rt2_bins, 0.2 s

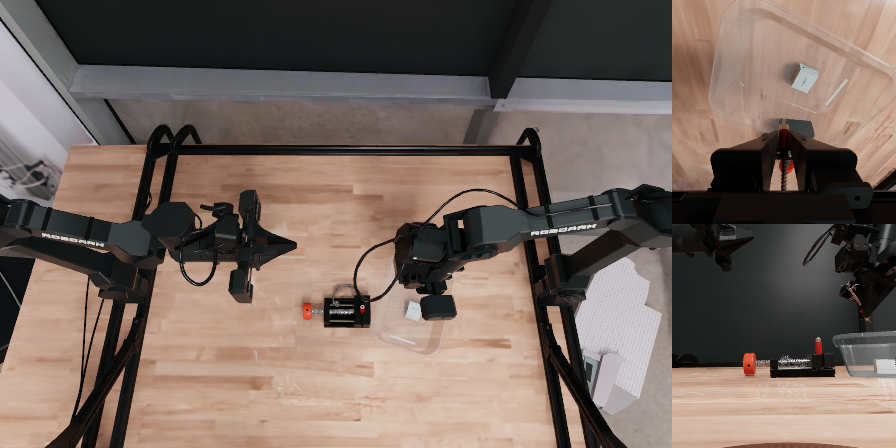R 314 17 115, 32 5 -94, -13 99 1, 10. Camera 457 319 1016, 1 -43 -90, -100 -2 -1

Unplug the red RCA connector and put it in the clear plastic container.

0 105 122 105 124 167 129 255
